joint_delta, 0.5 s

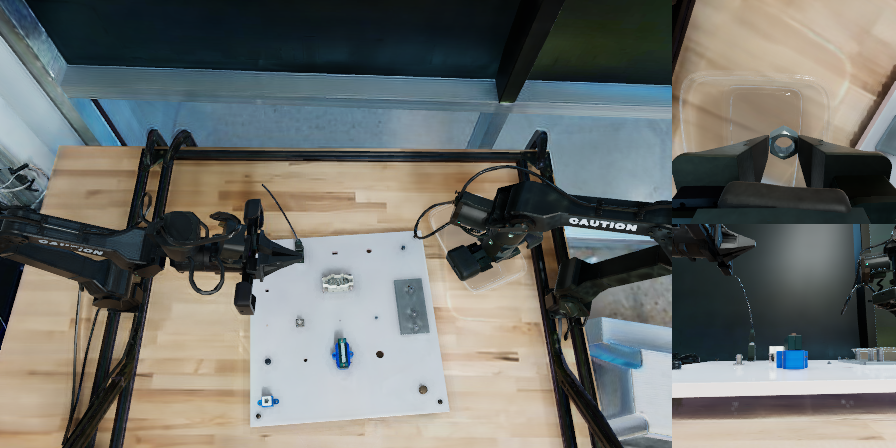R joints -22 70 47 -65 0 42, 172 -67 95, 1 1 -100, 90 44 2, 23. Camera 480 297 1044, -1 -43 -90, -100 1 1

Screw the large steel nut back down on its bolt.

R693547535510503621477
